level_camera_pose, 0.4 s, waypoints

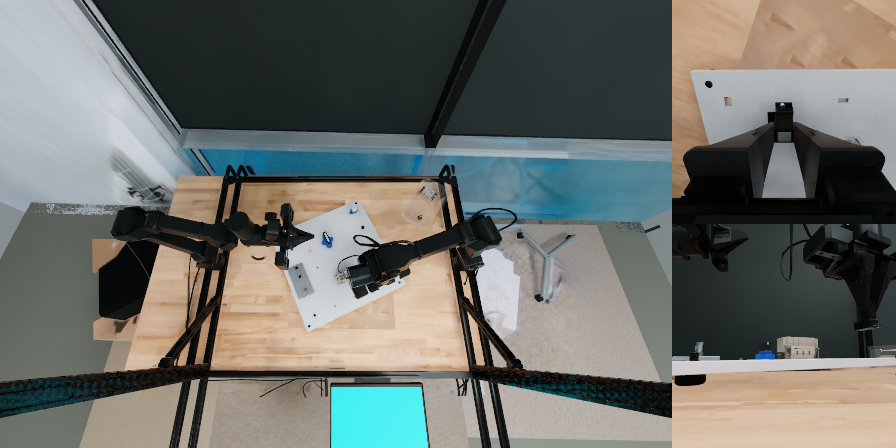R 129 917 204, 0 100 -1, -91 0 -41, 16. Camera 1025, -1 91 42, 100 1 0
R532729301500600499409500459016

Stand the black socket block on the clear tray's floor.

R552730331501600500409501459000
